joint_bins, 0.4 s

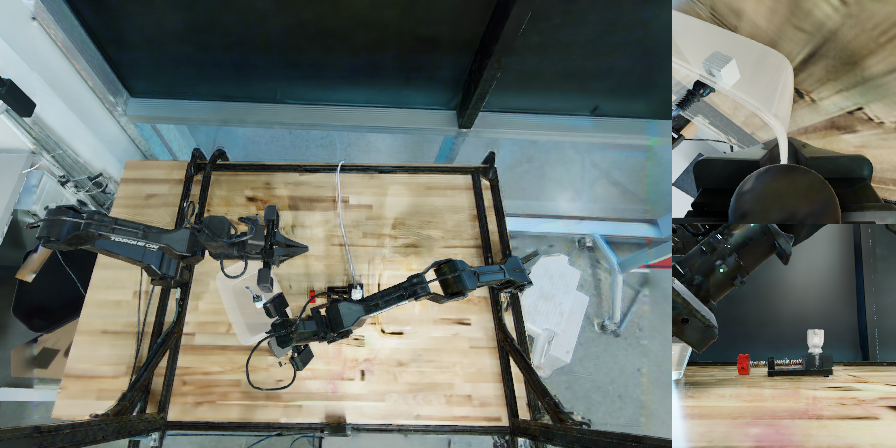R joints 17 145 117 -15 14 -29, 635 154 52, 75 -2 -66, -43 76 -50, 5. Camera 470 289 1036, 0 -41 -91, -100 -2 1

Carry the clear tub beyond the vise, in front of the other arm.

128 128 124 131 128 128 95
